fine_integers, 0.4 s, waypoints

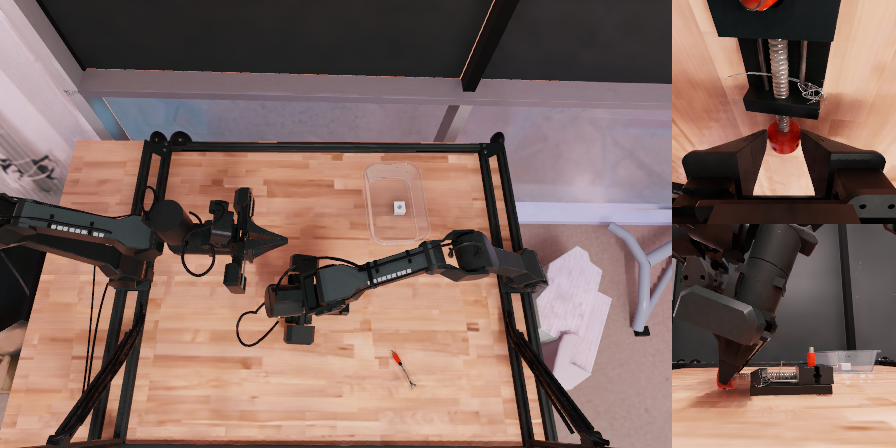R 531 52 27, 37 -20 -91, 6 98 -19, 32. Camera 478 299 1037, -4 -40 -92, -100 1 4
53124,5232,2668,275,27476,-2842,3235

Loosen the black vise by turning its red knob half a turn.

53123,5032,2468,1131,27557,1843,1210
